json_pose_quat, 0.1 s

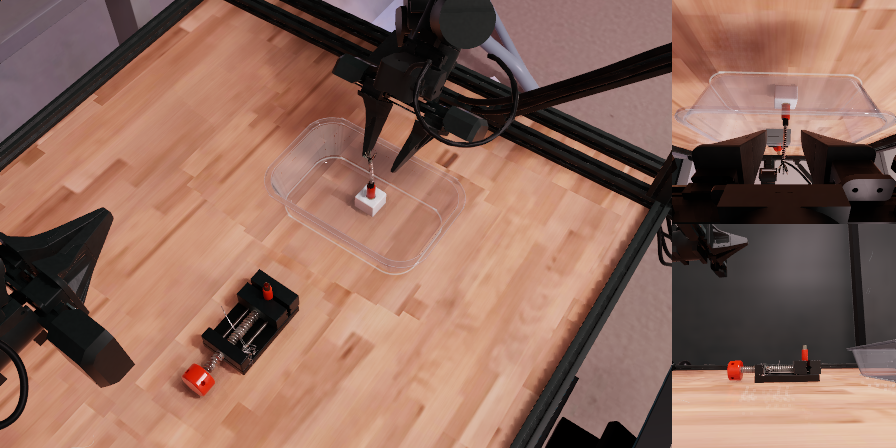R 209 65 72, 72 0 -70, -1 100 -2, 36. Camera 690 336 740, -46 -32 -83, -57 82 0
{"arm": {"position": [0.209, 0.065, 0.072], "rotation": [0.389, -0.007, 0.921, -0.005], "gripper": 0.036}}

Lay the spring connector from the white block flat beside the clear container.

{"arm": {"position": [0.214, 0.066, 0.067], "rotation": [0.390, -0.004, 0.921, -0.006], "gripper": 0.024}}
